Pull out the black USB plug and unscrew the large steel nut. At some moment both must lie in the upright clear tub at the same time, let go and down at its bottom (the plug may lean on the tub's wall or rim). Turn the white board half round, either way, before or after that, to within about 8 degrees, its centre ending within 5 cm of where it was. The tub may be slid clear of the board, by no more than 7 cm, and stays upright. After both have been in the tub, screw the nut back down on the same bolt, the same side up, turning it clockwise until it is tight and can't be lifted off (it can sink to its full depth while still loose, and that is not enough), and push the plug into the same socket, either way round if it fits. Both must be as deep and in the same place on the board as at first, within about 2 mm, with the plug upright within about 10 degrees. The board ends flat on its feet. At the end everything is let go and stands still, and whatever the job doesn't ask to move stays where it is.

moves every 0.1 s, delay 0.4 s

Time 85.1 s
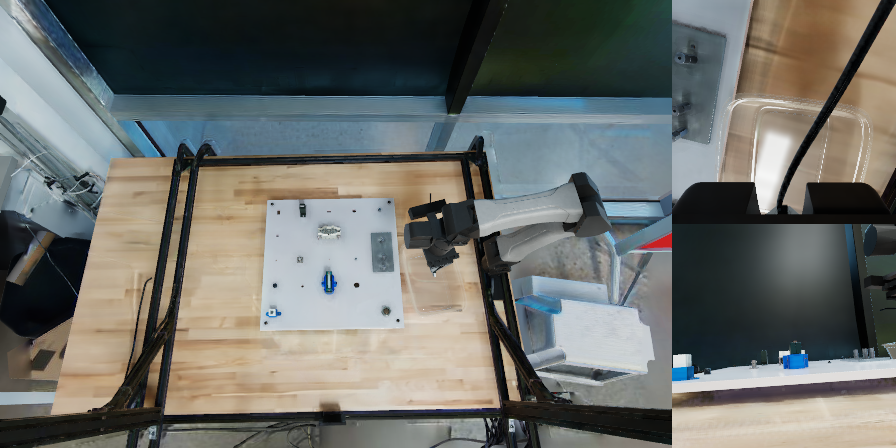C567 R556745328492599510595505530006

R470487519507487509495
R470487520508485508495
R466487522509484509495
R470487518507487508495
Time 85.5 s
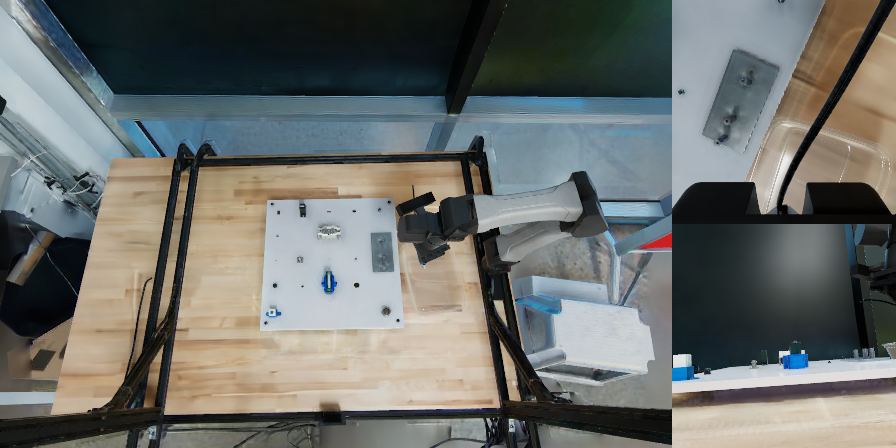C567 R547741332481597515589511545006

R470488520508486508495
R466489522509484510495
R470490520507486508495
R471491520508485507495
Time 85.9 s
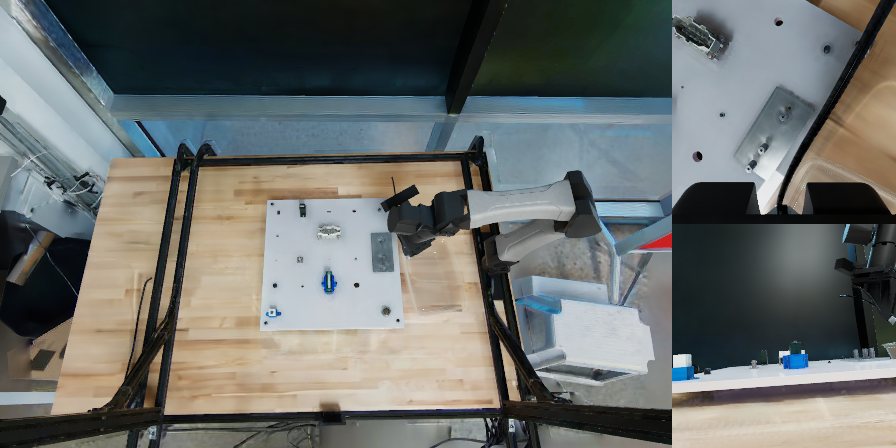C567 R538739337469593519581515557006

R465491521508484509495
R468491517507486508495
R469492518507484507495
R464492519507483509495
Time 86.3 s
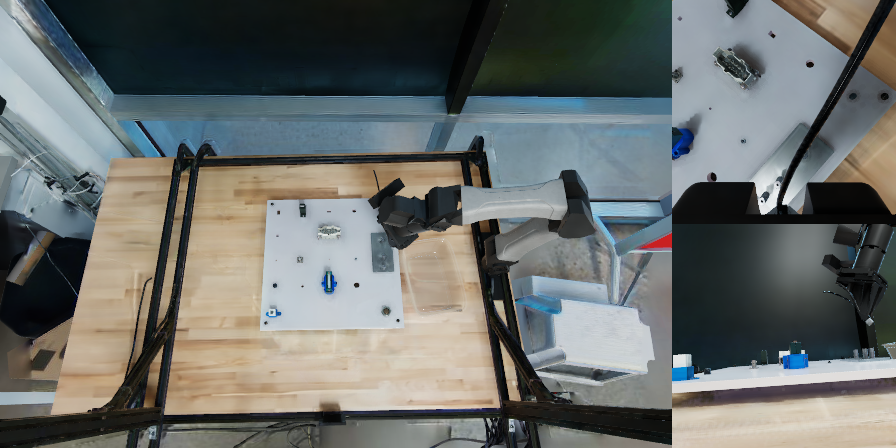C567 R529738343459589521571517568006

R467492518506485508495
R468493517507484508495
R463492519507482509495
R468492517506484508495
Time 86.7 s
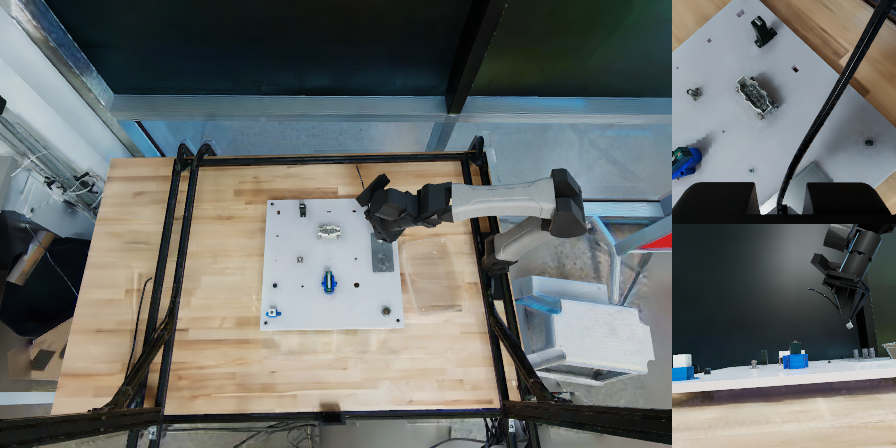C567 R519738348449583522560517578006

R467493518507484508495
R463492518508482510495
R467491516507484508495
R467493517507484508495
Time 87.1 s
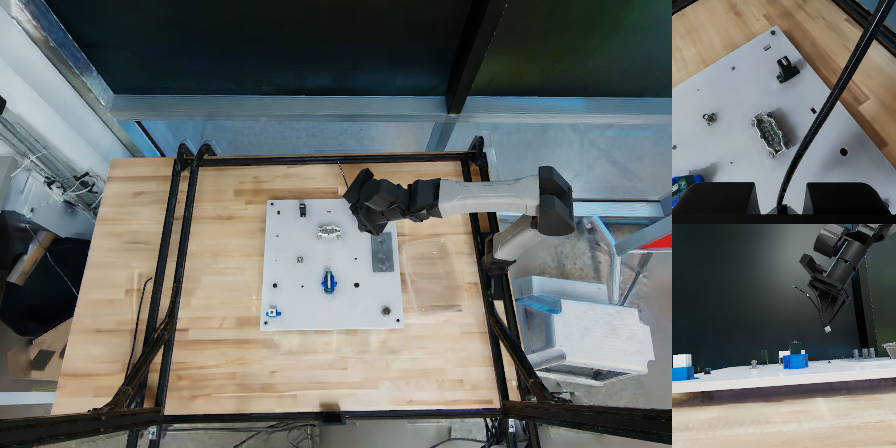C567 R508739354439576520548516587006

R462492519508482510495
R466491518507484509495
R467493518507484508495
R462492519508483510495
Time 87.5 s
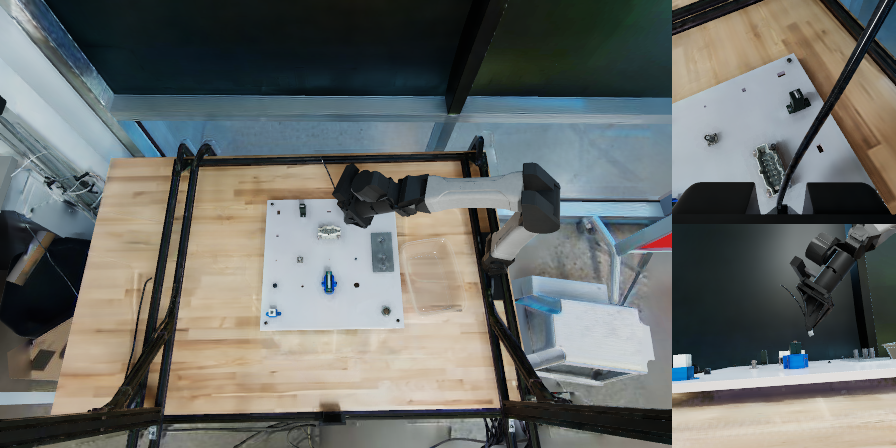C567 R499739359431570516534512593006

R466491516506486509495
R470494516506487507495
R471495515505488507495
R470494516505489507495
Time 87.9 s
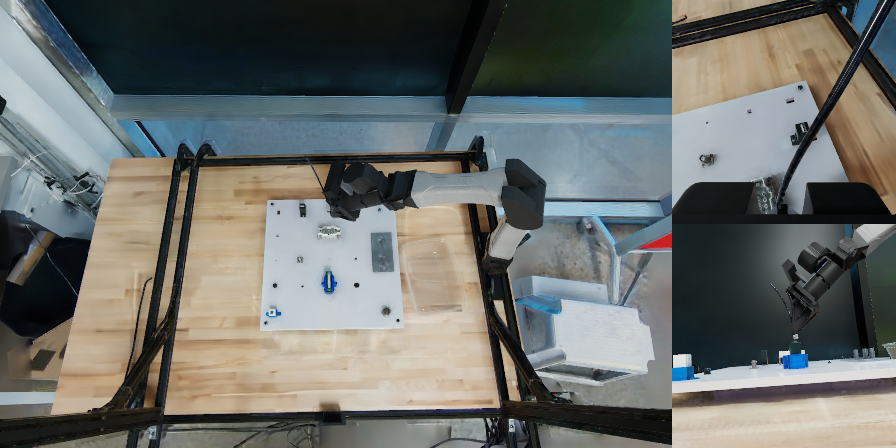C567 R489740365423563511520508598006

R479494513503492505495
R482494511503494505495
R482492511503495505495
R482493511502495505495
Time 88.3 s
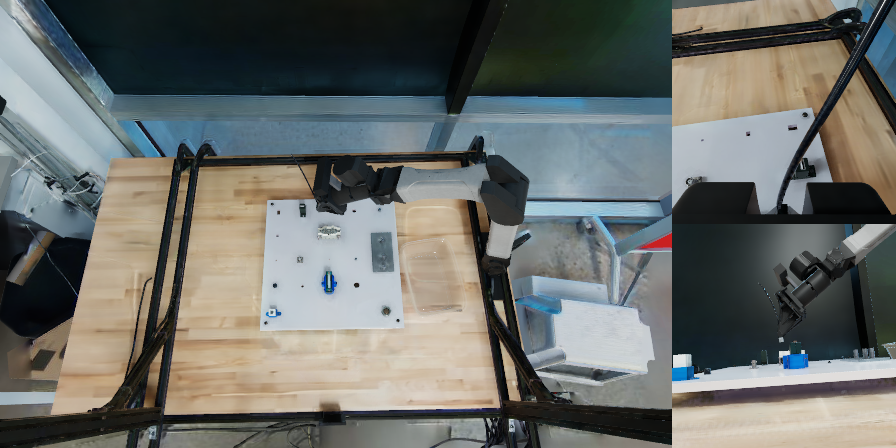C567 R480741369419558505509504599006

R483494511502496504495
R485495511502496504495
R485494511502496504495
R486494511502497504495
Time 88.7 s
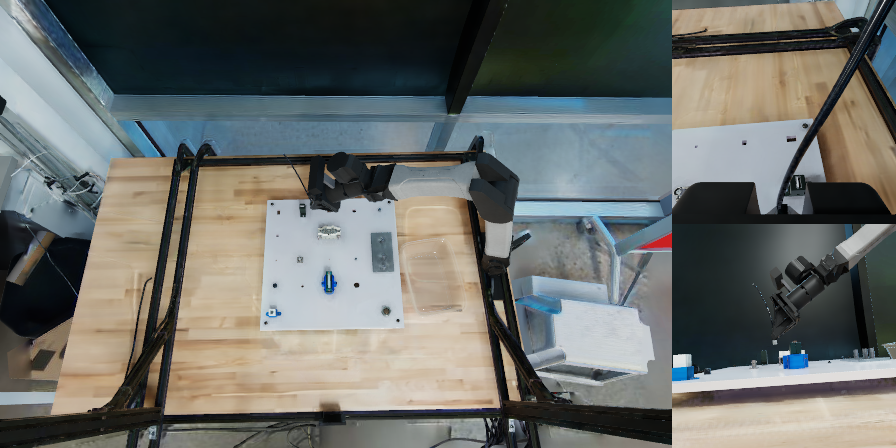C567 R476742371417556502504502600006

R486493511502497505495
R489493510501497504495
R491493509501498503495
R493492508501498503495
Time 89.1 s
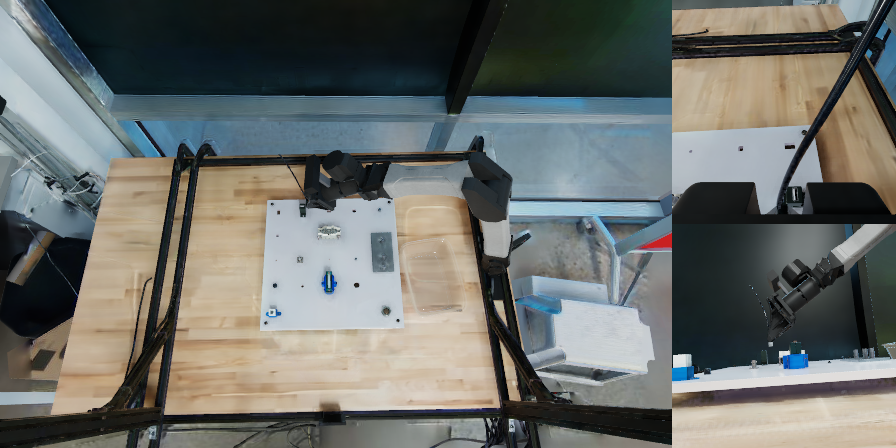C567 R473743372417556501502502600006

R493493507501498503495
R494493507501498503495
R494493507501498503495
R495494505
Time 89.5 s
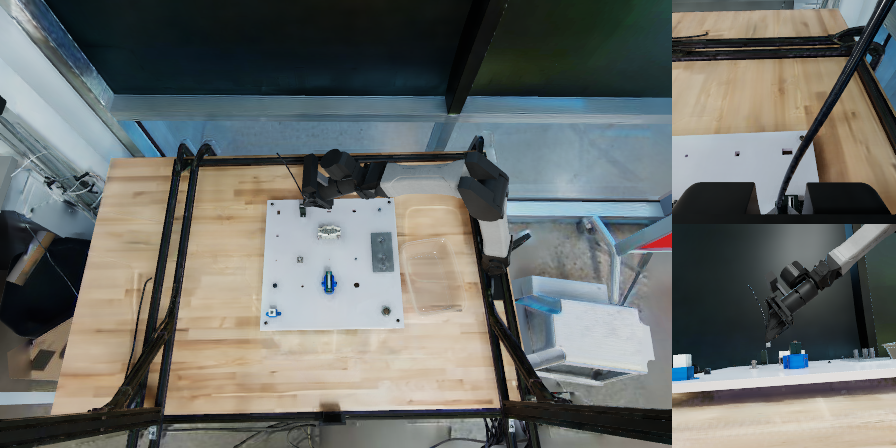C567 R471743373416555500501501600006

R496496503
R498499501
hold
hold
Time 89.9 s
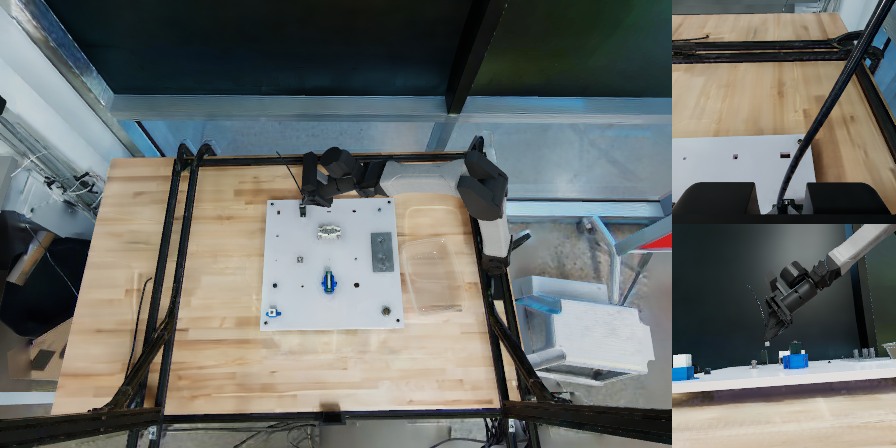C567 R470742374415553500500500600006

hold
hold
R498502500
R496503500
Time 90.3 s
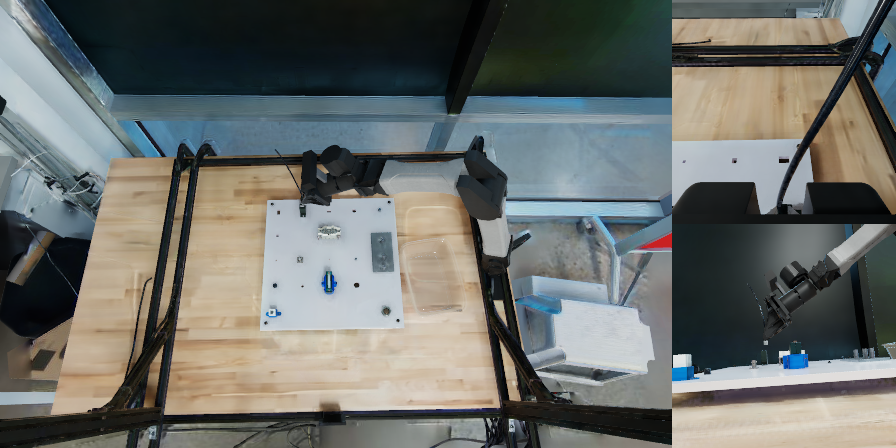C567 R470741374415552499499500600006

R495504500499501499495
R494503500
R496501499
R499501498
R500501498
R500501498
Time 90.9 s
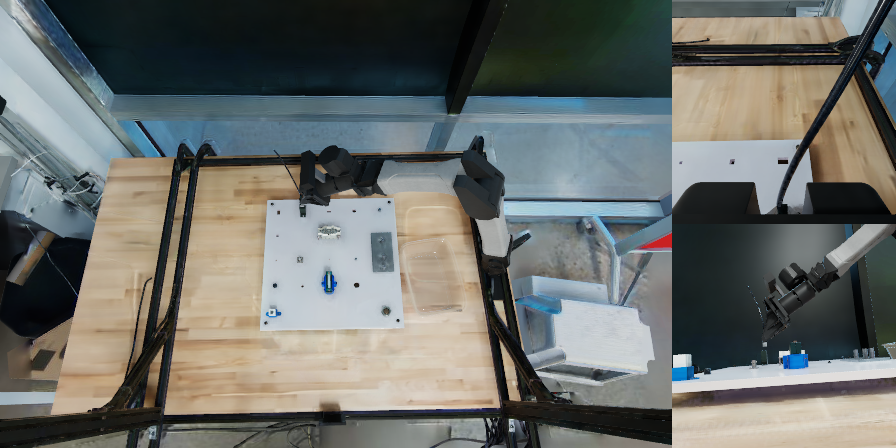C567 R468742375415552499499500600006

R500501498
R500501498
R500501498
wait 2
R502502500
R504503500
R504504500
R504506499
